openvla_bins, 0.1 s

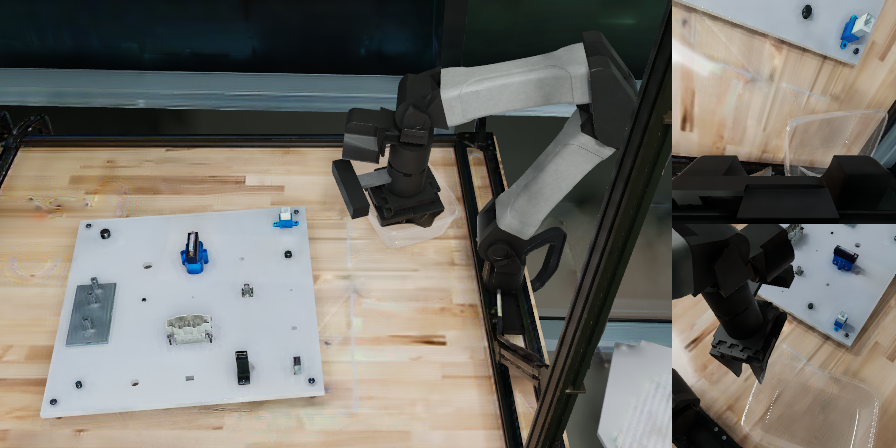R 137 -19 1217, -5 58 82, -32 -78 53, 40. Camera 926, 0 -73 -69

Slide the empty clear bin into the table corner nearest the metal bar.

129 128 130 129 127 128 137
